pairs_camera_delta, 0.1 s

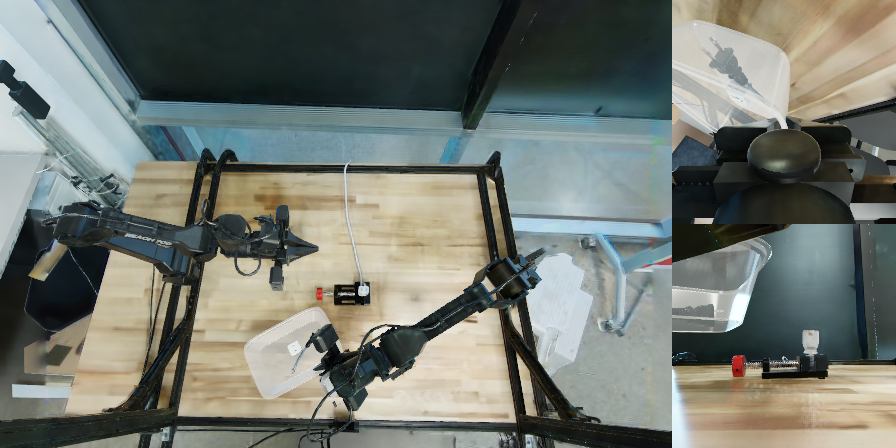R -41 342 864, -71 33 62, 46 89 4, 3. Camera 1030, 0 -42 -91

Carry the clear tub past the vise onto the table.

position x=-27 y=+0 z=+1 rotation rx=+0.0 ry=-0.8 rz=-2.0 grip=-3
